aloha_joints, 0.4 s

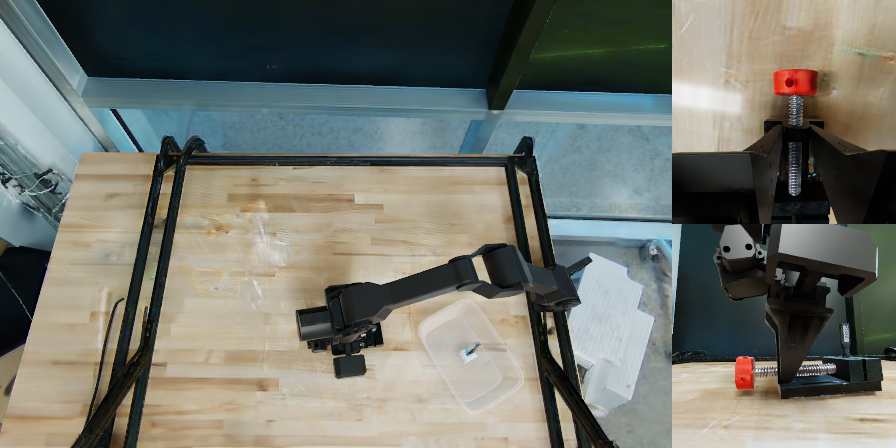R joints 12 133 107 -57 0 3, 466 98 26, 13 2 -99, 15 -99 0, 20. Camera 469 306 1045, 1 -43 -90, -100 -2 0
[0.209, 2.313, 1.869, -0.993, 0.006, 0.061, 0.24]

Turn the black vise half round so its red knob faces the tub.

[0.200, 2.292, 1.881, -1.024, -0.023, -0.188, 0.00]
